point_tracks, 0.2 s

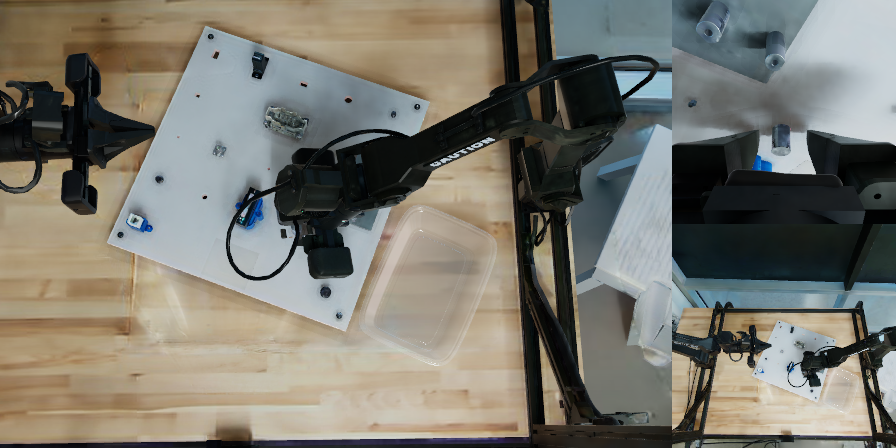R -53 6 1128, -49 30 82, 16 95 -26, 41. Camera 1137, 0 -25 -97
0: (339.9, 202.0, 1.029)
1: (297.4, 208.9, 1.135)
2: (303.2, 247.9, 1.120)

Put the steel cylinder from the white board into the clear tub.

0: (340.6, 202.3, 1.034)
1: (298.2, 209.1, 1.141)
2: (304.2, 248.3, 1.125)
